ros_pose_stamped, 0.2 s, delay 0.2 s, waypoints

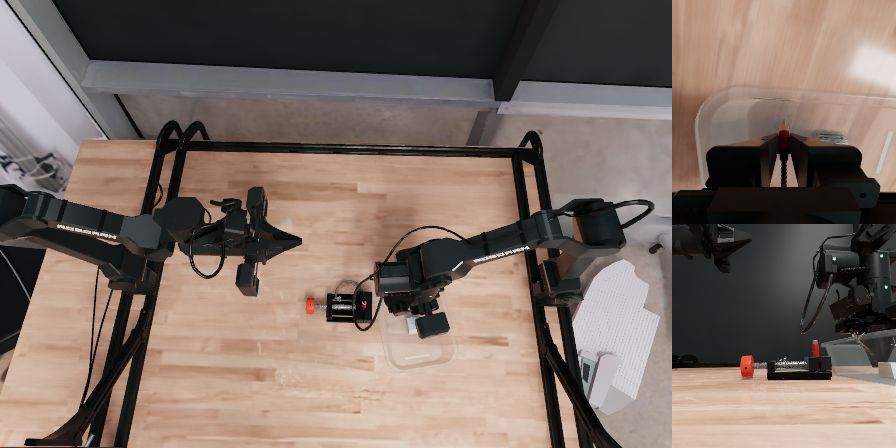R 298 31 26, 2 0 -100, -26 96 0, 10. Camera 460 326 1039, 2 -43 -90, -100 -3 0
pose: {position: {x: 0.2979, y: 0.0305, z: 0.0263}, orientation: {x: -0.133, y: 0.991, z: 0.001, w: 0.010}}
gripper: {position: 0.0104}

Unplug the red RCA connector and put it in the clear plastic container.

pose: {position: {x: 0.2986, y: 0.0301, z: 0.0247}, orientation: {x: -0.129, y: 0.992, z: 0.000, w: 0.011}}
gripper: {position: 0.0245}
